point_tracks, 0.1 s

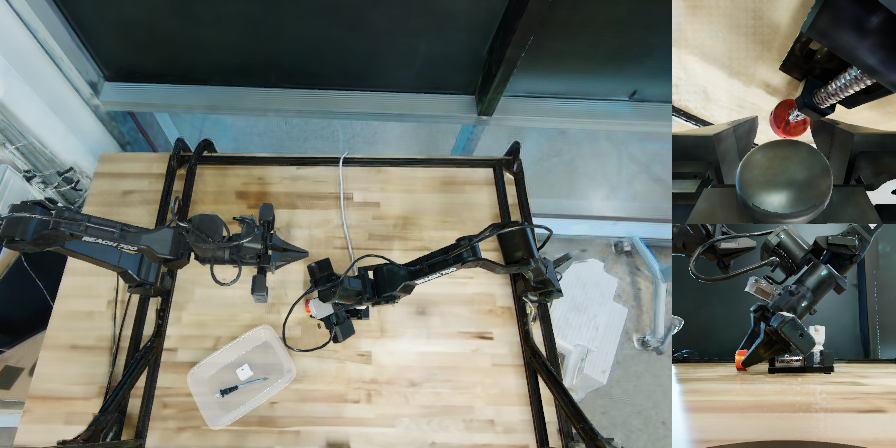R -59 191 1008, -69 28 67, 33 94 -5, 49. Camera 1025, 0 -42 -91
0: (346.7, 296.0, 0.928)
1: (306.4, 290.5, 1.010)
2: (315.9, 317.9, 1.007)

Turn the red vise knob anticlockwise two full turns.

0: (346.8, 296.4, 0.928)
1: (307.0, 292.3, 1.010)
2: (315.4, 316.7, 1.007)
